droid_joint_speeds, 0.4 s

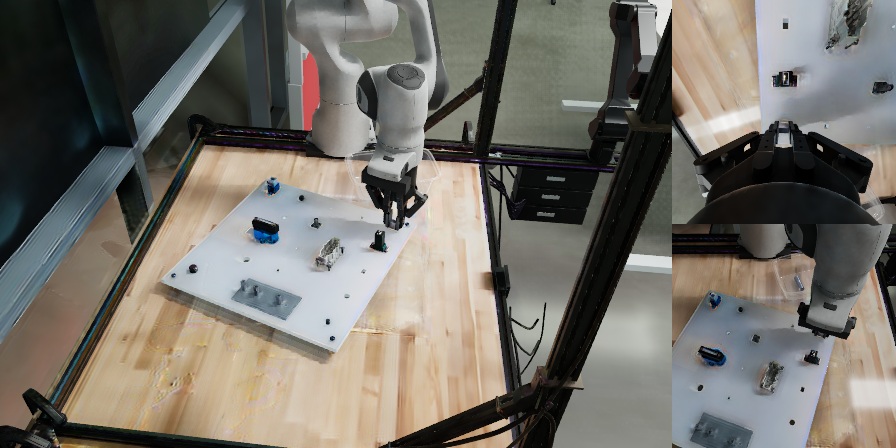R joints 15 6 8 -158 -3 163 0, 358 155 56, 0 0 -100, -33 -94 0, 15. Camera 1344 152 843, -77 -9 -63, -12 99 0

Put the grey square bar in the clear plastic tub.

[0.01, -0.27, 0.02, -0.02, 0.13, -0.24, -0.09, 1.00]
